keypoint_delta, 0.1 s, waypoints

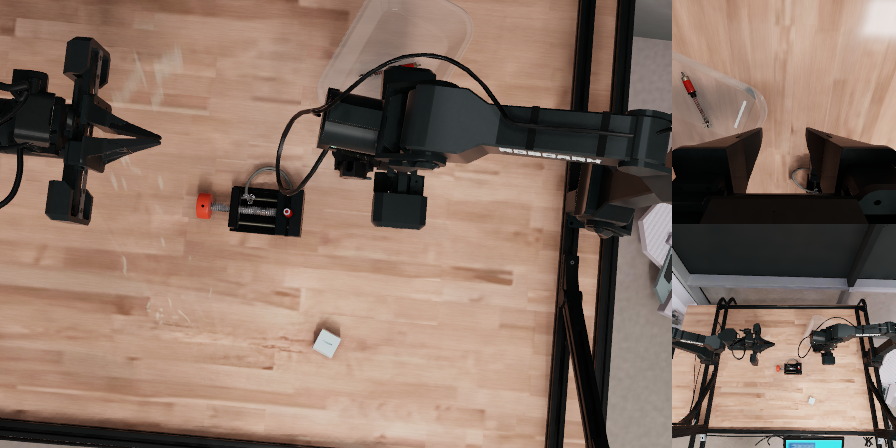R 72 947 157, -8 100 4, -8 4 -100, 41. Camera 1054, 0 100 8, 100 0 0

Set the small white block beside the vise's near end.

R498503463495498506483498498
